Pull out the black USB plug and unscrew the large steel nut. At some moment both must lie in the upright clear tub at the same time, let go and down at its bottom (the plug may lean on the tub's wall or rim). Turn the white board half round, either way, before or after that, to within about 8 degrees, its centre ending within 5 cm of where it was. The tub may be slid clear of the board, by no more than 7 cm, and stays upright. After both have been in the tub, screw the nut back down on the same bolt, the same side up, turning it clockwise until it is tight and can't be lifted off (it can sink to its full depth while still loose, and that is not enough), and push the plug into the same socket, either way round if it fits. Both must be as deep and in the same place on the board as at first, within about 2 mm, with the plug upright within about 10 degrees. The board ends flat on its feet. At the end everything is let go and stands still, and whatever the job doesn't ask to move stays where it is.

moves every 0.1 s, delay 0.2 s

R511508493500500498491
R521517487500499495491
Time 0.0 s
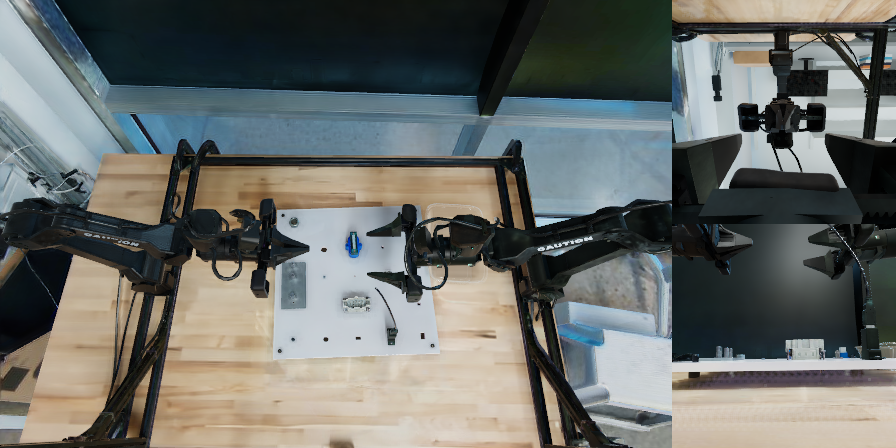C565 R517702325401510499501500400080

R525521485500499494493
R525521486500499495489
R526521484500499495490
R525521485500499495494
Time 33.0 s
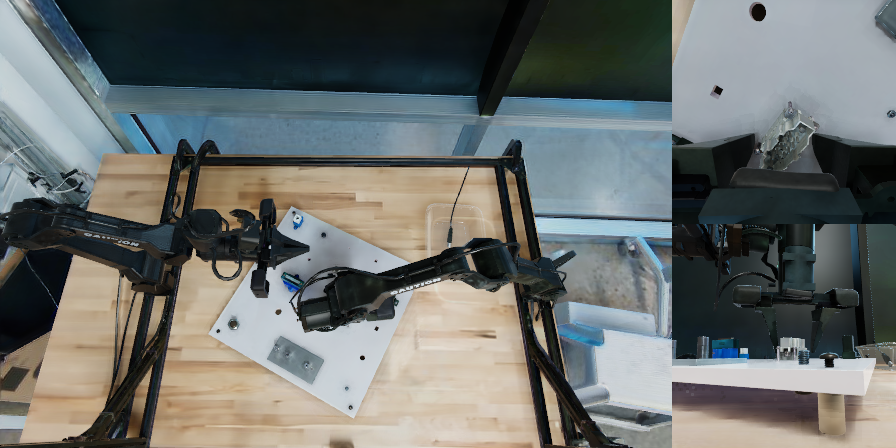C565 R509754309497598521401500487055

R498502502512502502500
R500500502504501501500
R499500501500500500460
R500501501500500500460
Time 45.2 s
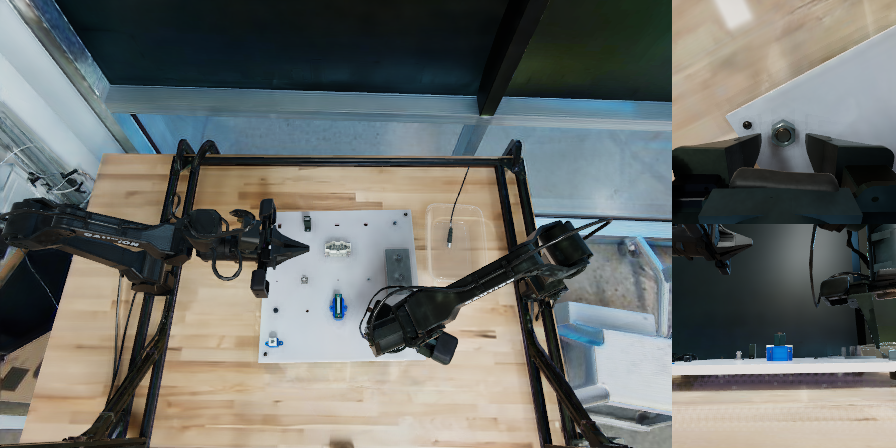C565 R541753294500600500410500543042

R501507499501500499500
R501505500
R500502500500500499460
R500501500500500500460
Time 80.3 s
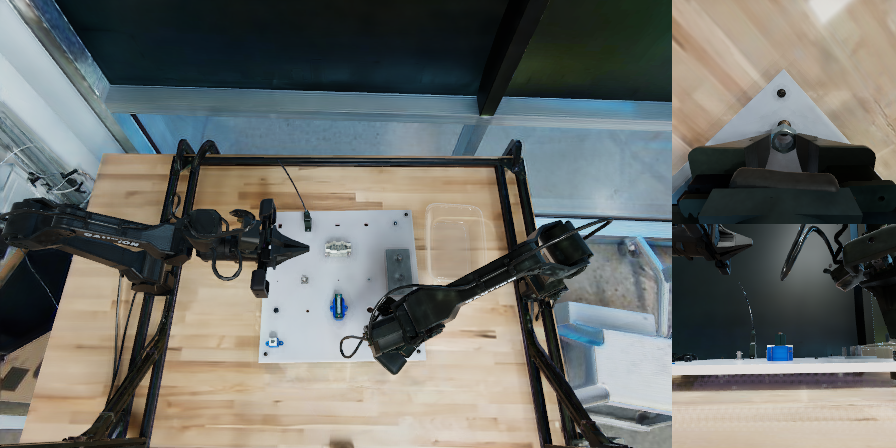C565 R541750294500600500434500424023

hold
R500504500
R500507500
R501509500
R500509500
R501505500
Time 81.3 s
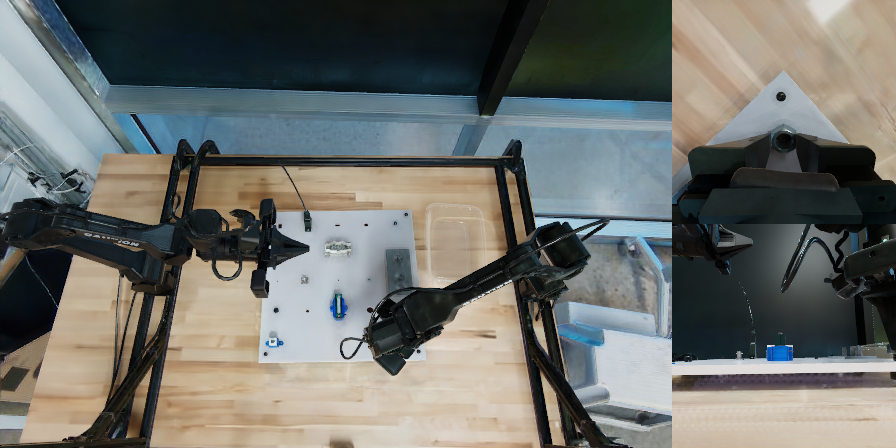C565 R542754294500600500434500425023

R500506500
R500506501
R501504501
R501503501
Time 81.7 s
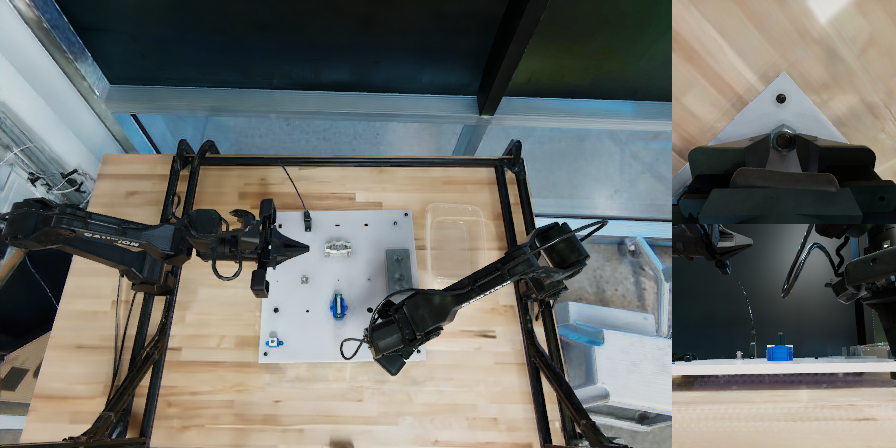C565 R542755294500600500434500425023

R501503500
R501503500
R501503500
R501503501
R501503501
R500503501
R501503500
R501503500
R501503500
R501503501
R501503501
R501502500
R501503500500517499490
R500503501499535499490
R501503500499543499490
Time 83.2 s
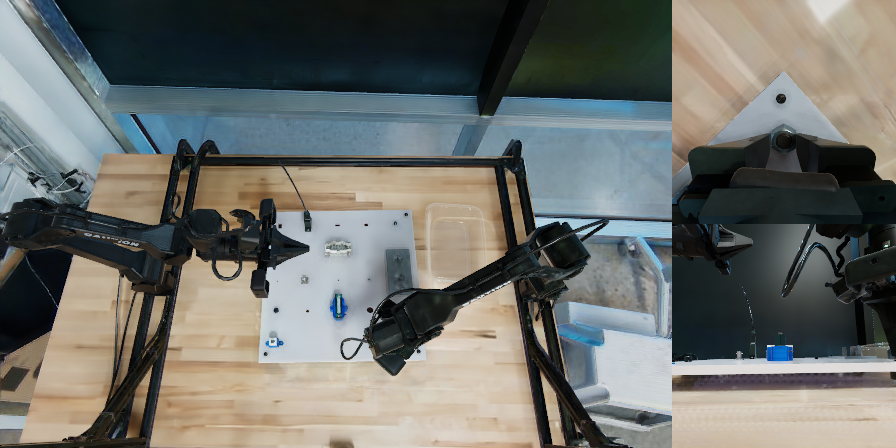C565 R542755294500600500434500425023

R500502500499543499490
R501502500499542499490
R501502501499543499490
R502502501499543498490
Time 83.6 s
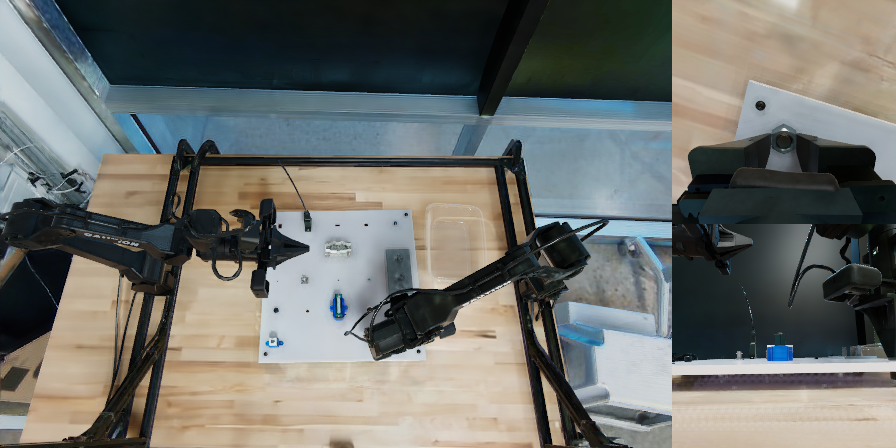C565 R542756294500600500403500475023

R501502500499543499490
R501502500499542499490
R501502501499542498490
R501502501499525499490
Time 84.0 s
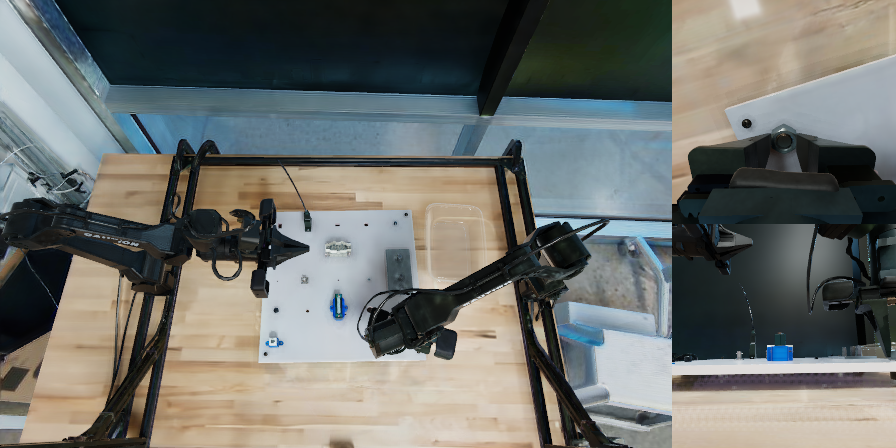C565 R541756293499600500406499534023

R501502500500509499476
R501502501500500499475
R501501500500500500475
R502502500
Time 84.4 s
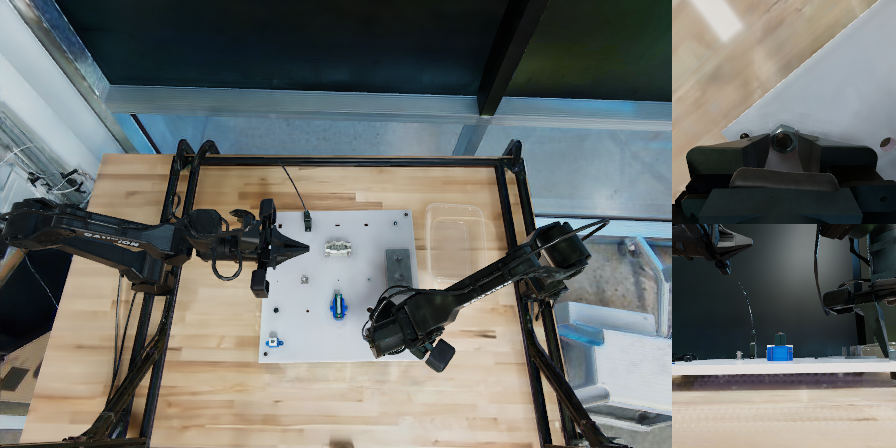C565 R541756293500600500420500561025

hold
R502502501
hold
R501502501
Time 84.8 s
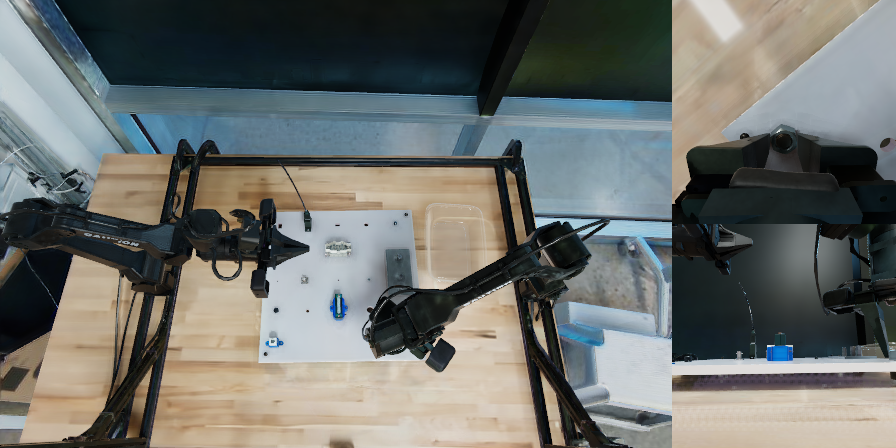C565 R541756293499600500420499560025

R501502501
R502502501
R502502501
R502502501
R501502500500500499517
R501502500500500499517
R501501500501499499515
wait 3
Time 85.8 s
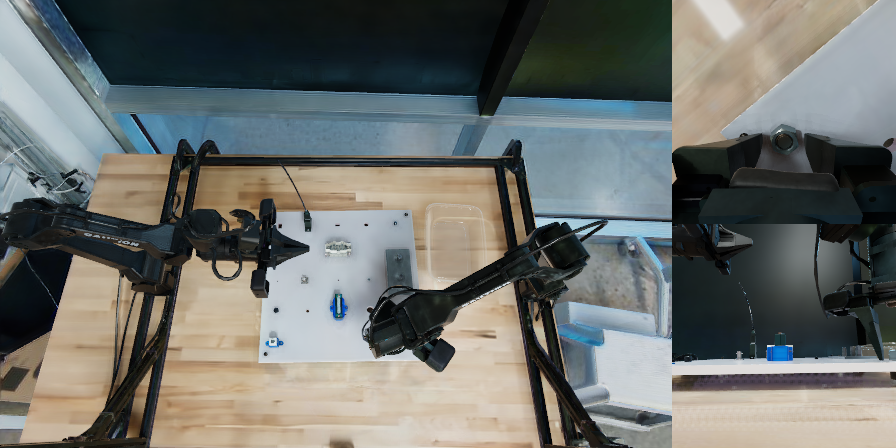C565 R542757294500600500420500560040

hold
R501480501
R502459502
R512454511
R520461520
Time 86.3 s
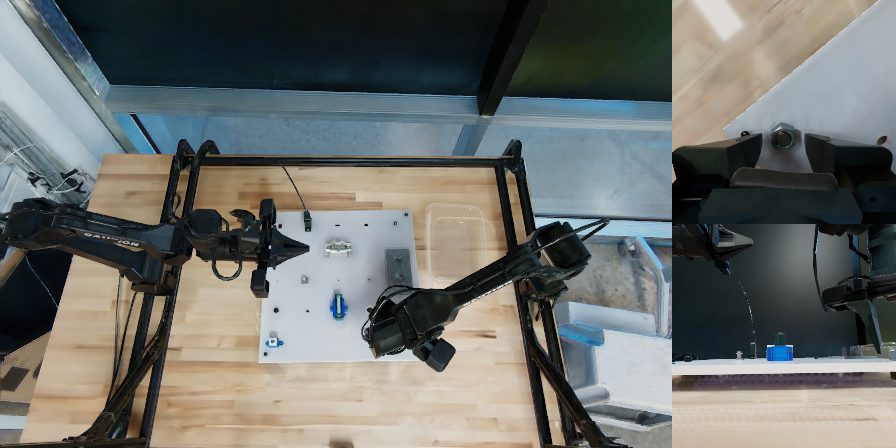C565 R541752294500600501420500560040

R526467527
R529468528
R519482517
R507494506
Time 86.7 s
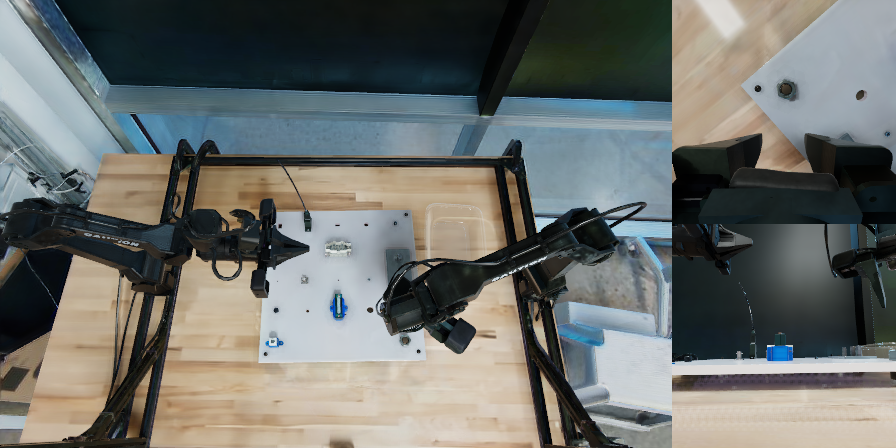C565 R549736302500600500420499560040

hold
hold
hold
hold
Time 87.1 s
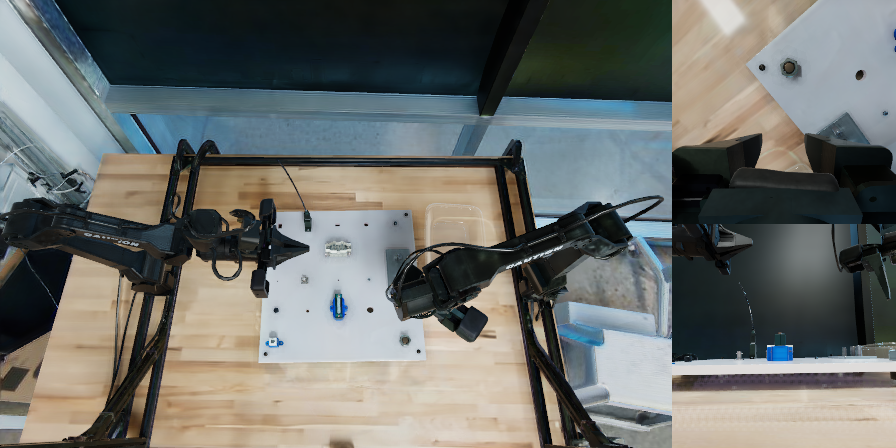C565 R552732305500600501420500560040

hold
hold
hold
hold
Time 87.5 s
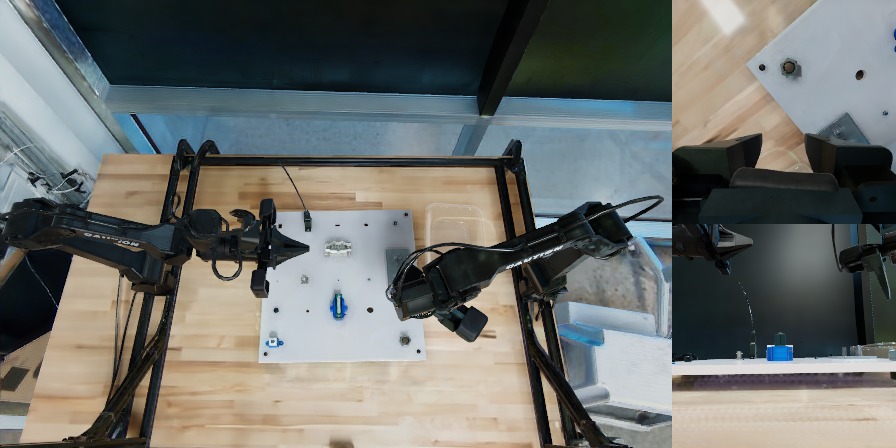C565 R552732305500600501420500560040

hold
hold
hold
hold
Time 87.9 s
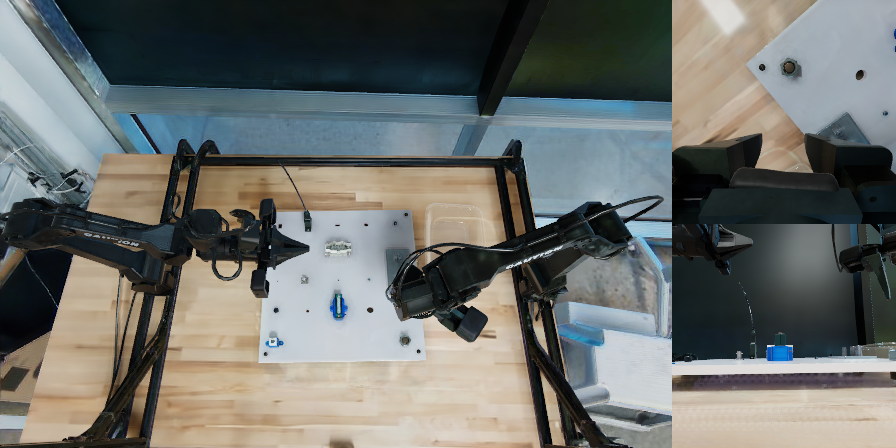C565 R552732305500600501420500560040

hold
hold
hold
hold
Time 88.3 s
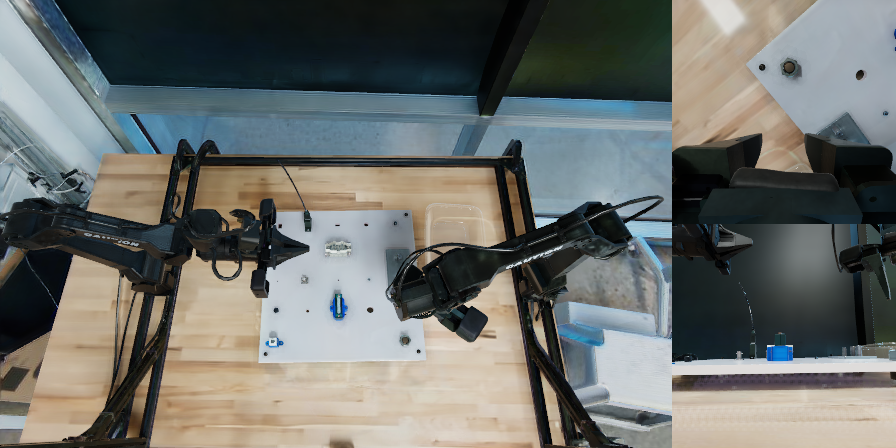C565 R552732305500600501420500560040

done
